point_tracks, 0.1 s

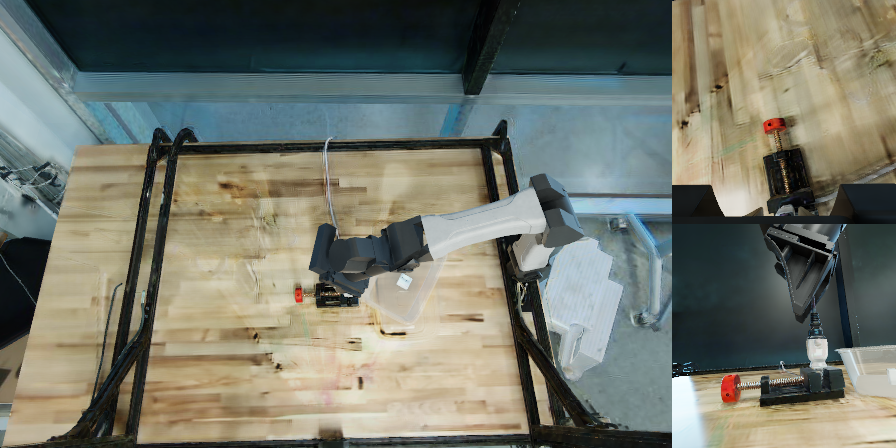R 15 129 948, -58 28 76, 19 -86 47, 30. Camera 1041, 0 -39 -92
0: (379.2, 272.7, 0.856)
1: (340.6, 294.7, 0.936)
2: (344.8, 273.1, 0.959)

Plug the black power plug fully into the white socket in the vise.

0: (385.9, 269.4, 0.835)
1: (345.1, 296.6, 0.910)
2: (350.9, 266.0, 0.943)
